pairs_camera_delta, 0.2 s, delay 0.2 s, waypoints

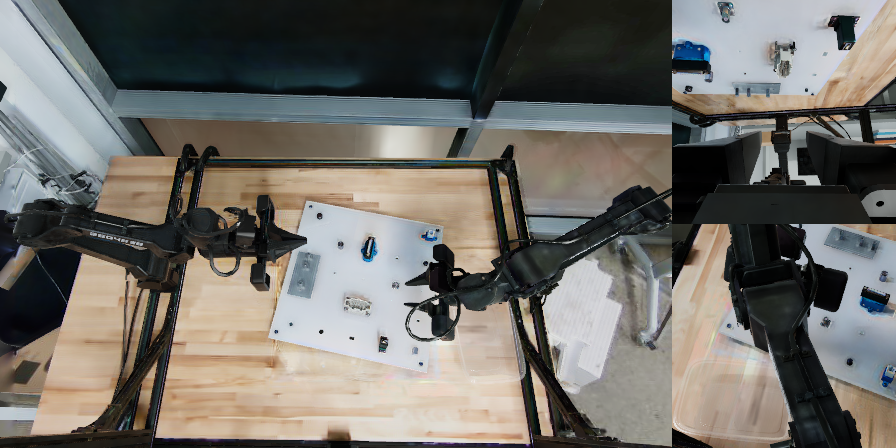R 156 148 866, -81 16 56, -13 89 -44, 40. Camera 1042, -1 -42 -91

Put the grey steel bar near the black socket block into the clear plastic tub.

position x=+17 y=+46 z=+18 rotation rx=-0.3 ry=+6.5 rz=-2.1 grip=-1
